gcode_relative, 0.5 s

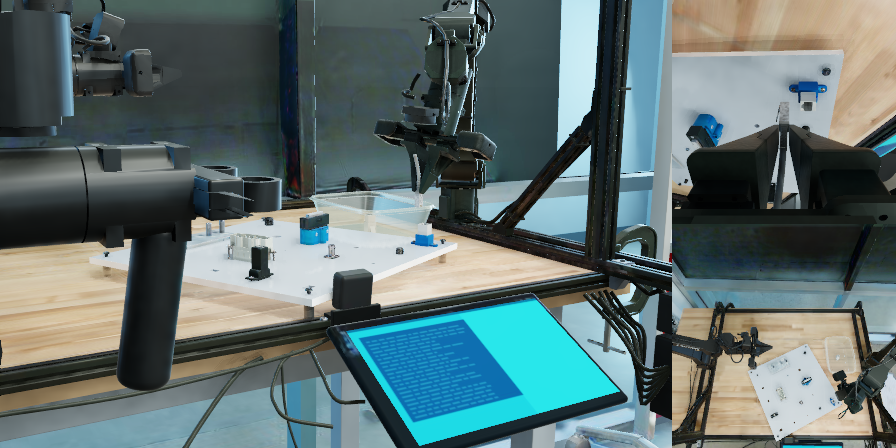R 219 177 117, 36 7 -93, -39 92 -9, 8. Camera 909 1125 266, -49 -85 -18, -87 50 1

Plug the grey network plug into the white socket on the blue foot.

G91 G1 X3.9 Y13.7 Z-7.4 A0.0 B-0.1 C1.9 S0.0
